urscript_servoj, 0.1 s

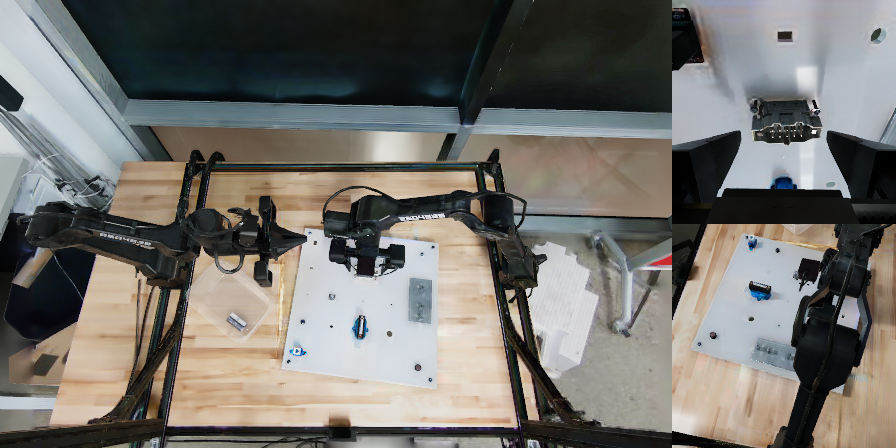R joints -8 121 95 -66 -16 -92, 395 -11 71, -1 27 -96, -99 11 4, 79. Camera 469 302 1031, 1 -42 -91, -100 -1 0
servoj([-0.1421, 2.1199, 1.6495, -1.1460, -0.2714, -1.6027])
rq_move(3)

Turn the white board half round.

servoj([-0.1591, 2.0679, 1.6779, -1.2326, -0.2673, -1.6243])
rq_move(1)
